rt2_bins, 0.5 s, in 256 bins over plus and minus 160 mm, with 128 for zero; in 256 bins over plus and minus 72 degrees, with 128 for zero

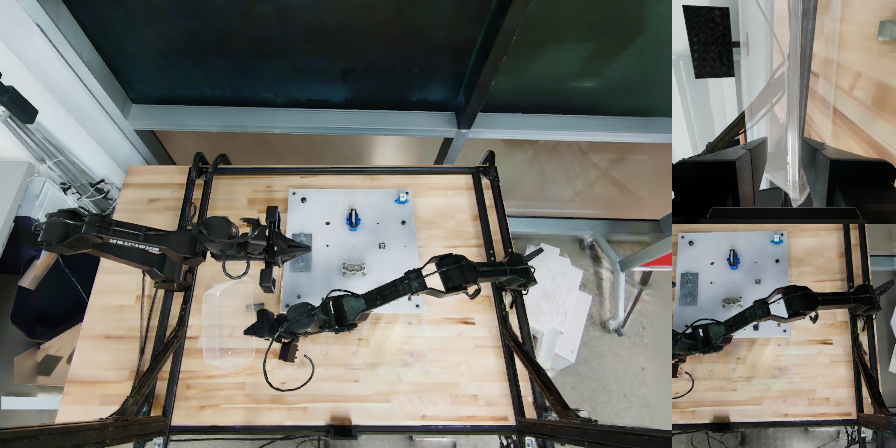R 682 156 107, 95 11 -28, -28 -4 -96, 25. Camera 477 301 1030, 0 -43 -90, -100 0 0

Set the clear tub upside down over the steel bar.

0 126 128 123 127 134 128 0
